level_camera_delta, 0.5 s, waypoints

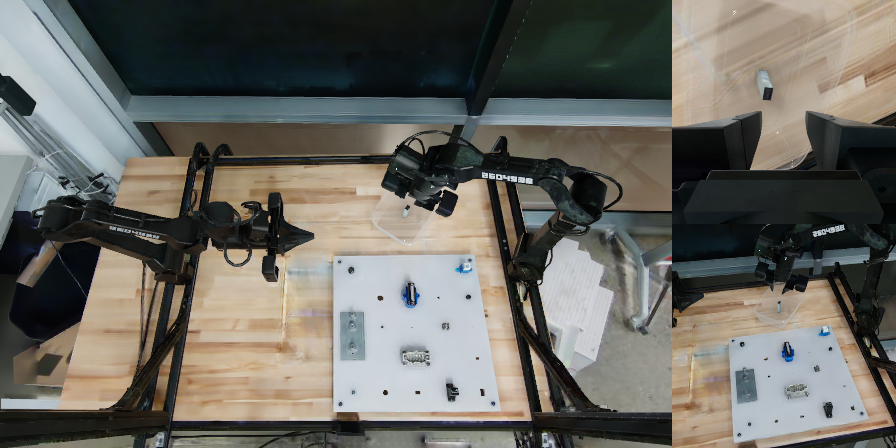R 173 897 497, -16 96 23, -90 -24 36, 34. Camera 1022, -2 90 43, 100 2 0

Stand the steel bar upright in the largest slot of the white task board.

R505538512470530485499
